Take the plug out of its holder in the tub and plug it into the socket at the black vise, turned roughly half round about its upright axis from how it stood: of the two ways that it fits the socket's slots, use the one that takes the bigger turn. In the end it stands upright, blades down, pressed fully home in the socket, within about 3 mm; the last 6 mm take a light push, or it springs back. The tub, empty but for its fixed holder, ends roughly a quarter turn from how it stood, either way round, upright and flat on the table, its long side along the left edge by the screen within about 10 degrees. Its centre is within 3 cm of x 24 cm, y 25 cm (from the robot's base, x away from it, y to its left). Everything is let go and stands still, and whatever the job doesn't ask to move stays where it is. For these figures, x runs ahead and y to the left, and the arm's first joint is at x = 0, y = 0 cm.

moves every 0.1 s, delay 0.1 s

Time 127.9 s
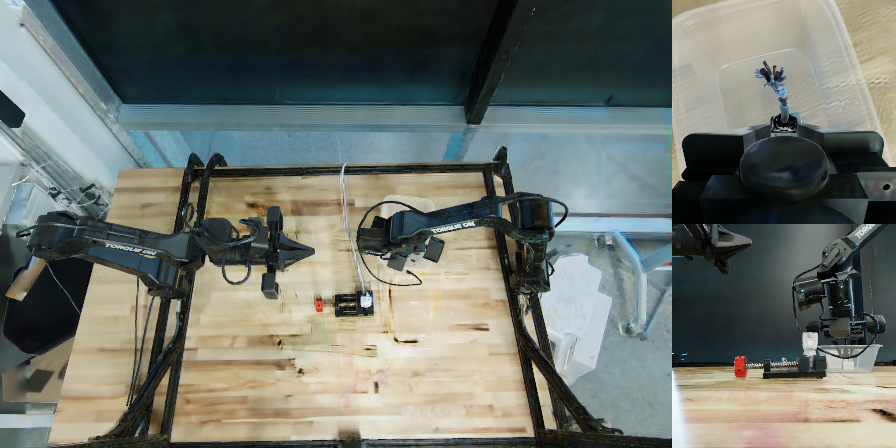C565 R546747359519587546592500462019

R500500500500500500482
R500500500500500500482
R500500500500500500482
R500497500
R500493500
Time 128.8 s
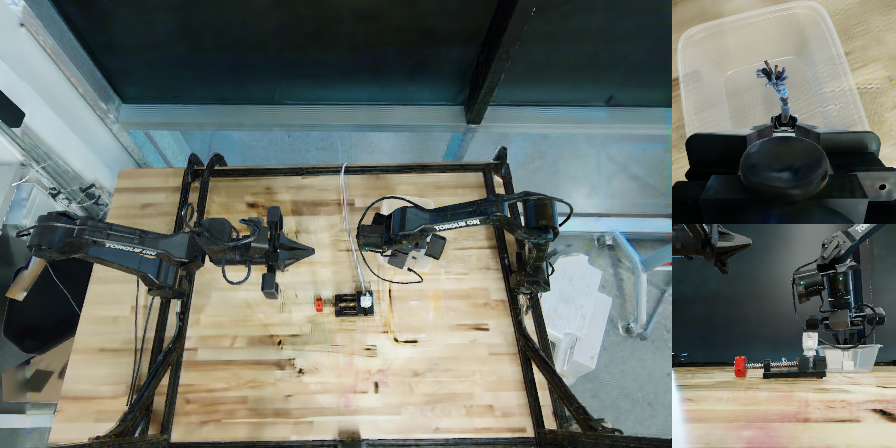C565 R546740359519587546592500462019

R500472500
R499476500
R500487500
R500495501
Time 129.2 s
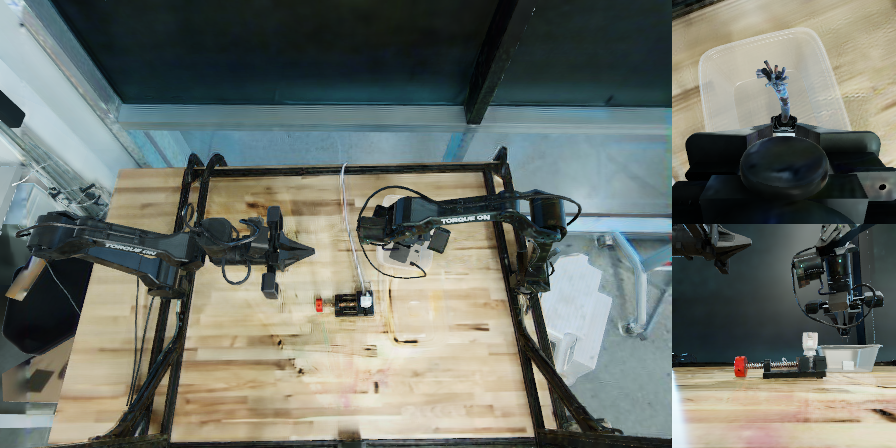C565 R546730359519587546592500462019

hold
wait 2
R500500500503514508490
R500500499506528515490
R501500500509541522490
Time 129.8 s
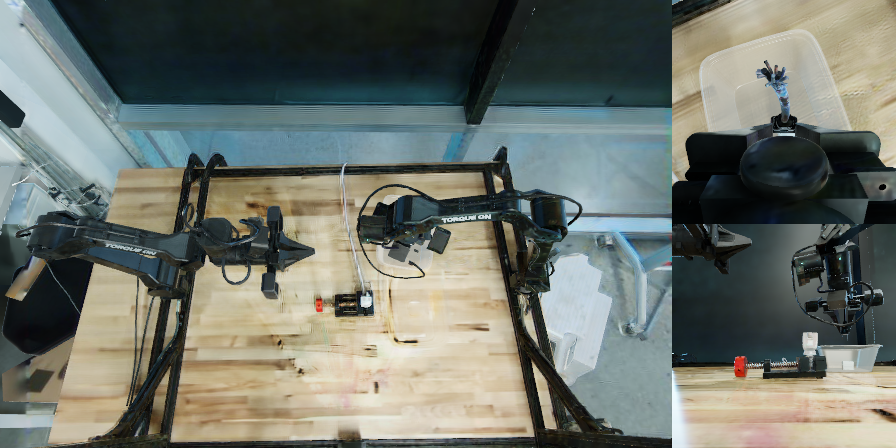C565 R546731359519587546584510446019

R500500500511547526490
R500500500511551527490
R500500500511551527490
R500500500511551527490
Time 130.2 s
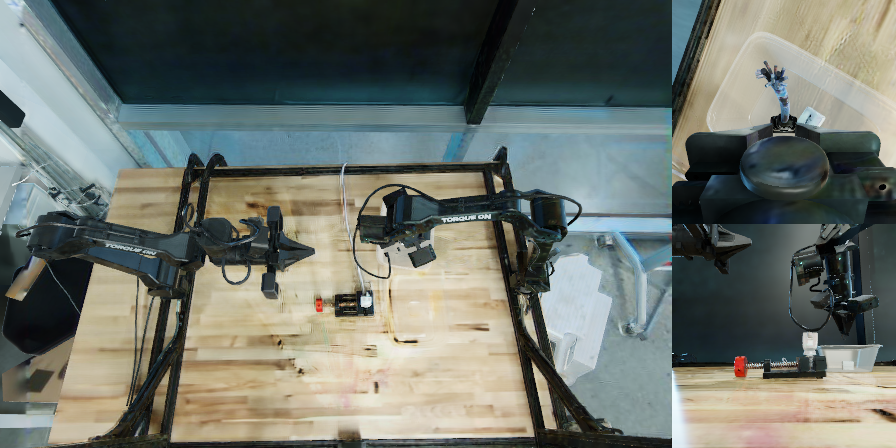C565 R546731359519587546523542412019

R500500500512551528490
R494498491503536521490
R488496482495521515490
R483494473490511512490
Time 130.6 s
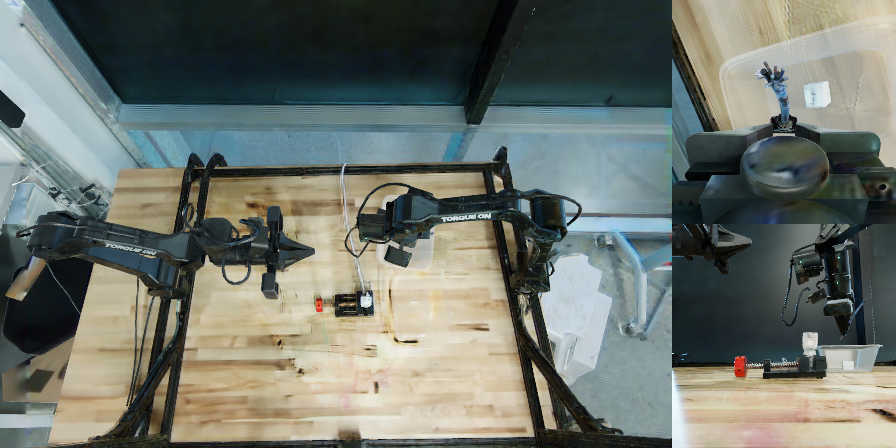C565 R544730355517590541465544417019

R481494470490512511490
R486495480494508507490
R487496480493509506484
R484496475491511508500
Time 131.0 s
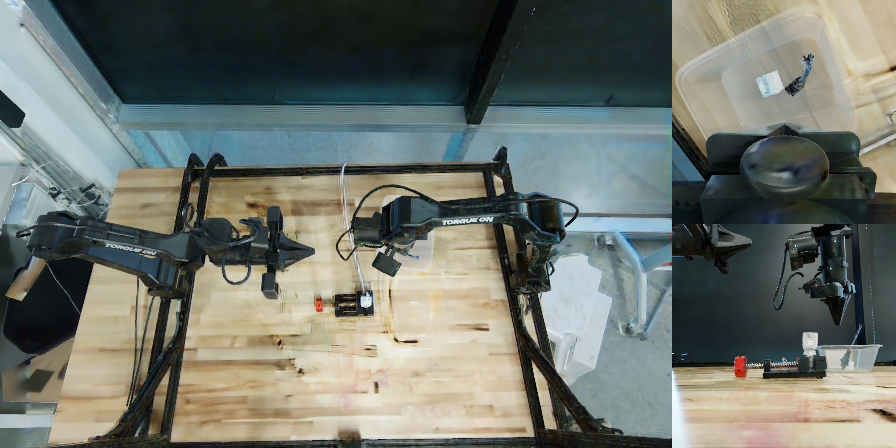C565 R538728346511595530450532419000

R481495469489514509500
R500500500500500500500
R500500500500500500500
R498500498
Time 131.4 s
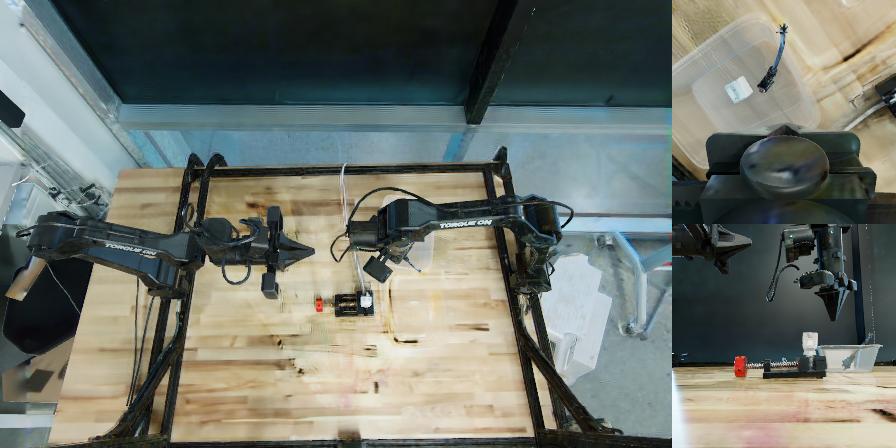C565 R535727342509596525444525421000

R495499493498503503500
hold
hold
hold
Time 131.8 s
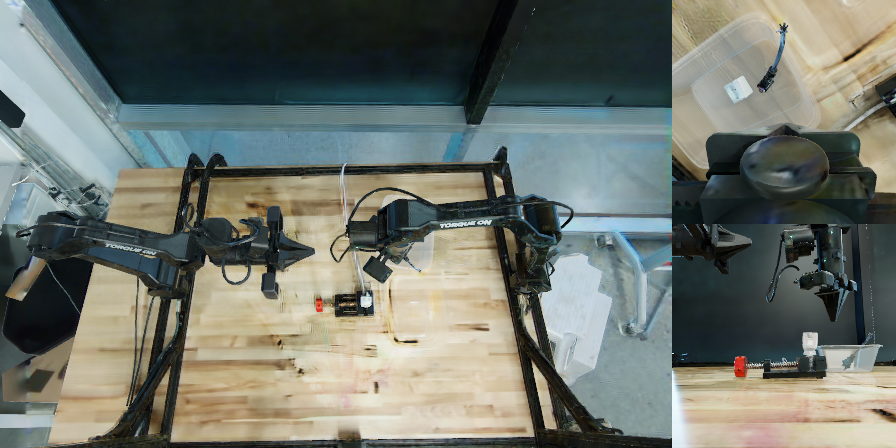C565 R534727340507597522440522423000

hold
R500499499499485496536
R500500500498469493536
R500500500497453490528
R500500500496446488508
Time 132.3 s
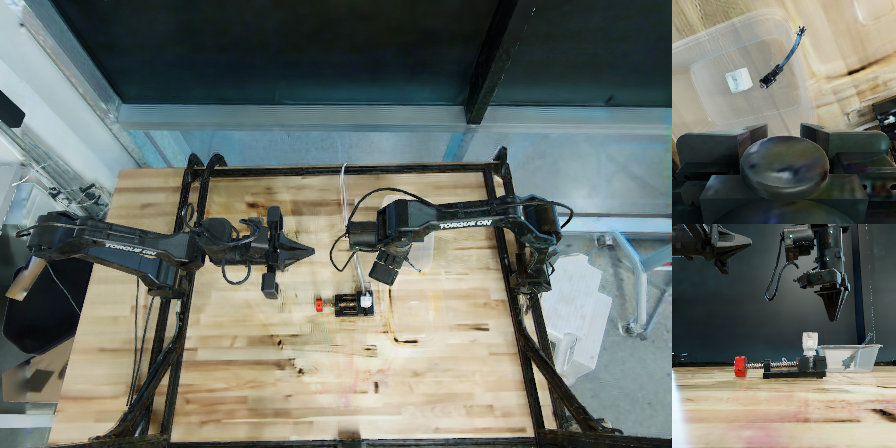C565 R534727340507597522484522404035

R500500500496443487500
R499500500496443487500
R500501500496443487500
R500500499496443487500
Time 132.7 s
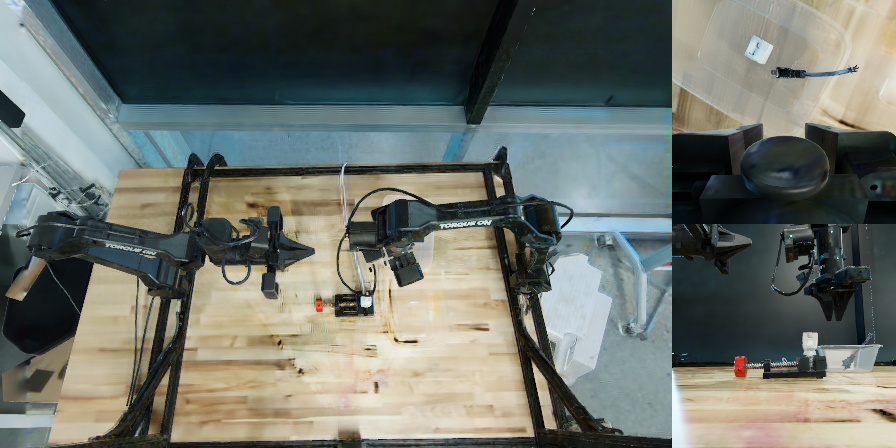C565 R534727340507597521553514416036

R500500500496443487500
R500500499496443488500
R505503504494460493500
R511506508491477497500
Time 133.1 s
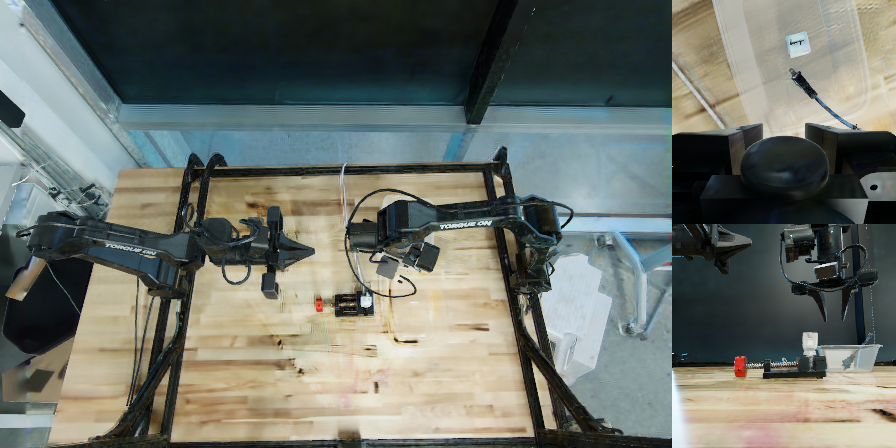C565 R535727341507598520597499474036

R515512511489486499500
R515517510489485499500
R512518508490485500500
R510519507490485500500
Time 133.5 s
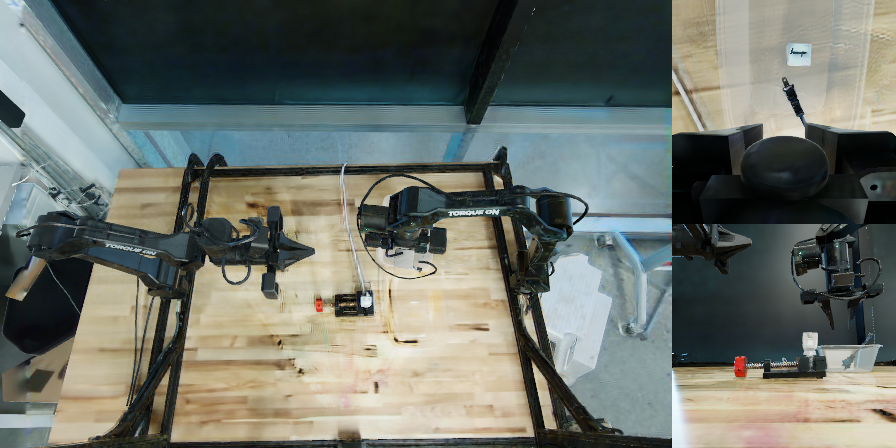C565 R540733346505600506600495493036

R505511504494491500500
R503510501494491500500
R502511501493490501500
R503510501494491501500
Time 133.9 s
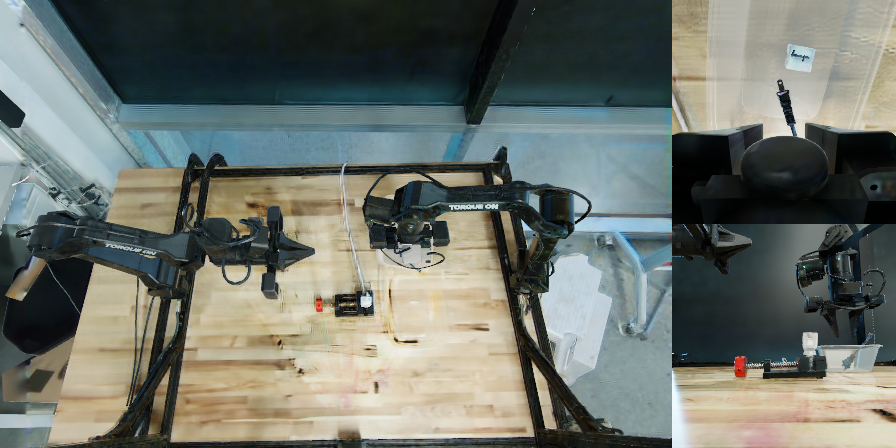C565 R542738347505600497600496509036

R502509500494491502500
R501509499494491502500
R501508500494491501500
R500504499496495500500
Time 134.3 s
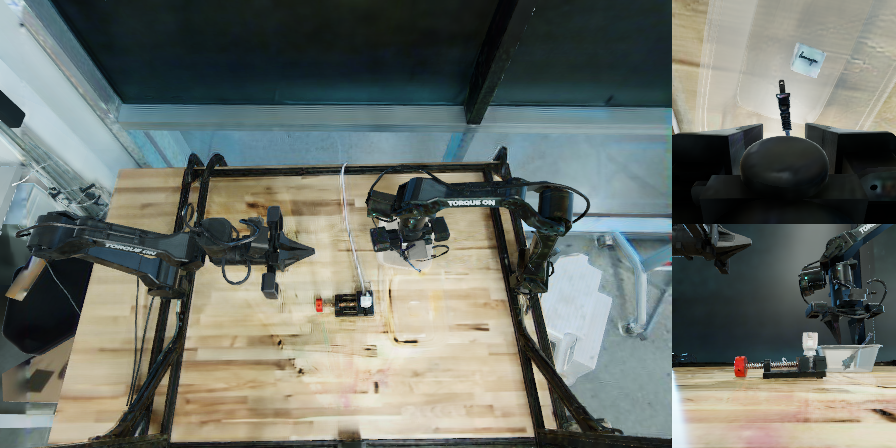C565 R543741347503599489598499521036

R500503500496495501500
R500505500496494502500
R500506499496493502500
R500506499497496501500
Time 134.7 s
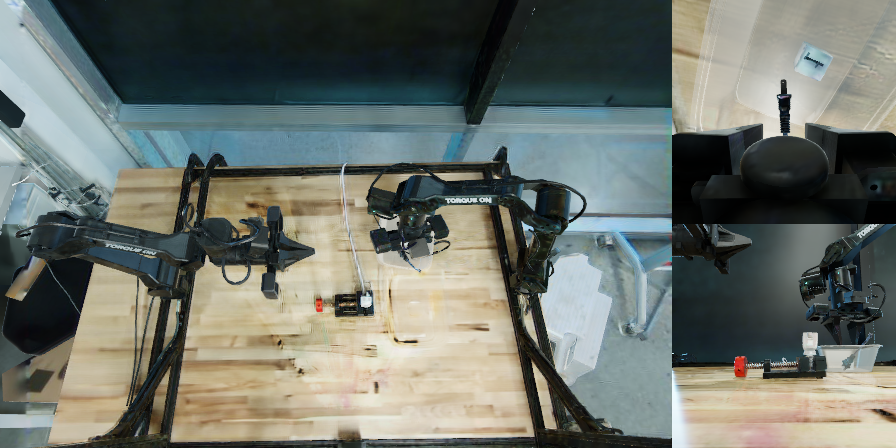C565 R543743347503599484596502529036

R500505499
R500503500
hold
hold
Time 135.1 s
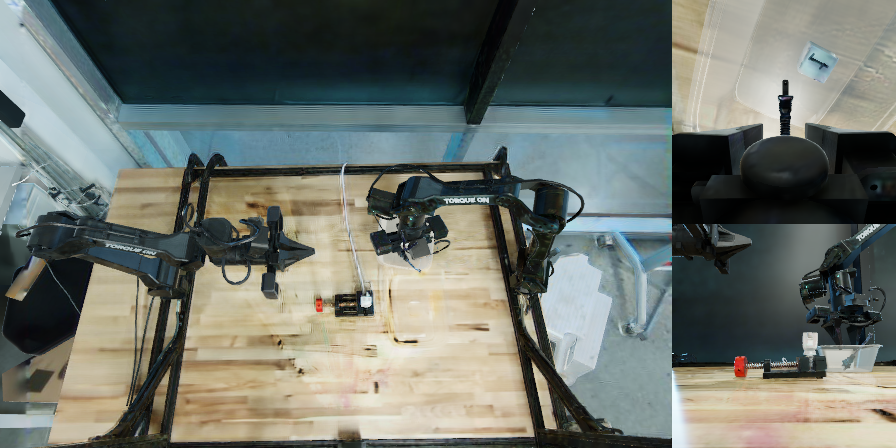C565 R543744347503599483596502530036

hold
R500506500
R500511500
R500515500500500499500
R500515500
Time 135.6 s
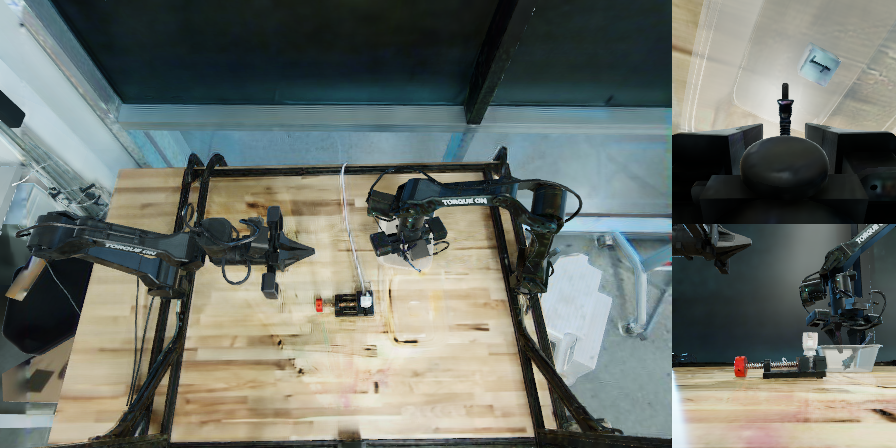C565 R543748347503598483596502530036

R501514499500499499494
R501512498500499499495
R500509499500500499493
R500507499
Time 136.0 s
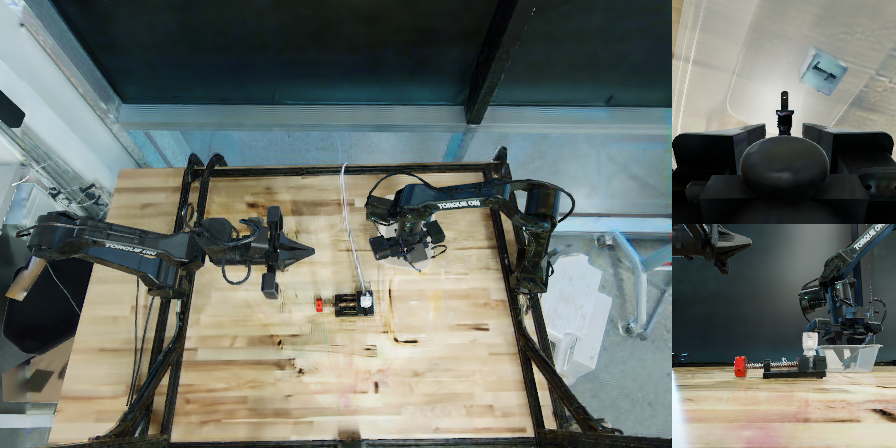C565 R543752346504598483595501530030

R500503500
hold
R500500500500500501473
R500500500500500501473
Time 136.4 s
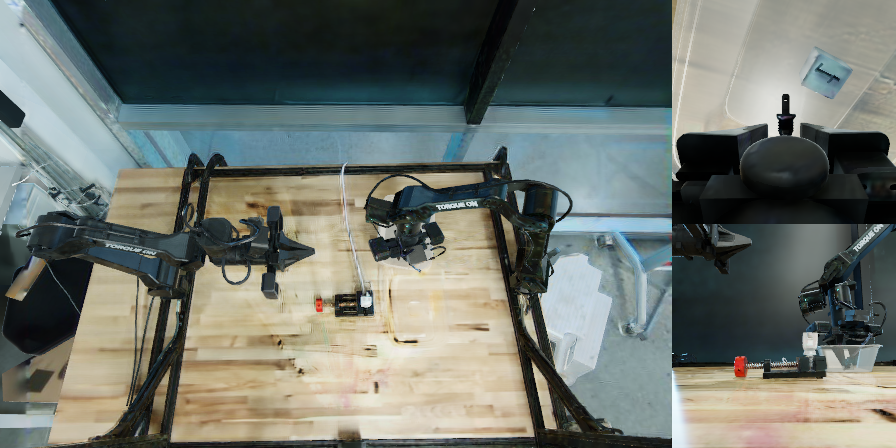C565 R543753346504598483595501530015

R500500500500500500485
R500500500500500500489
R500500501500500500489
R500501501500500500489
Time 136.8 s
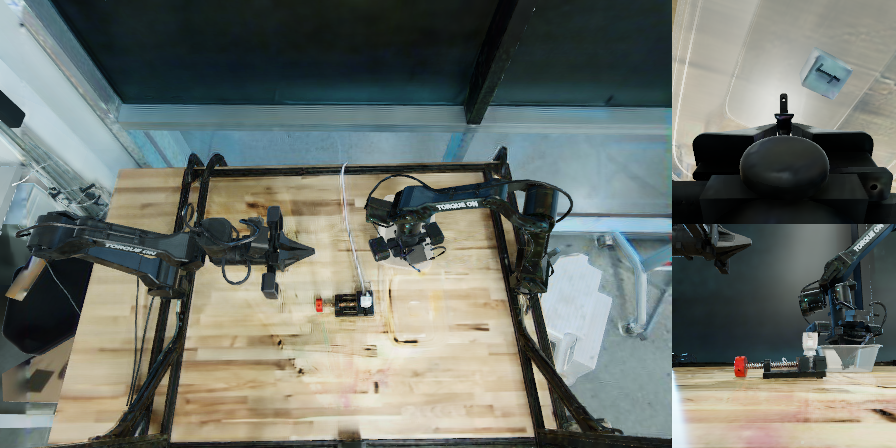C565 R543753346504598483595501530012

R500497500
R500494500
R499486500
R500480500
R500473500
R499469501
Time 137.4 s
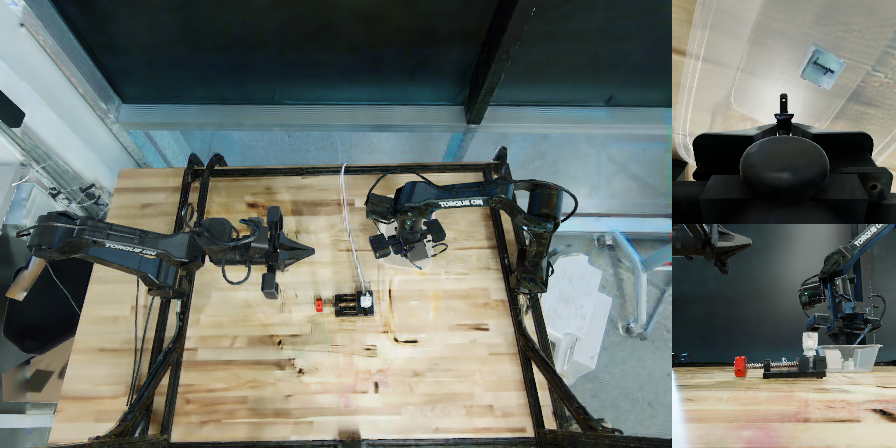C565 R543746346504598483595501530012

R500469501
R500473500
R500485499
R499494500
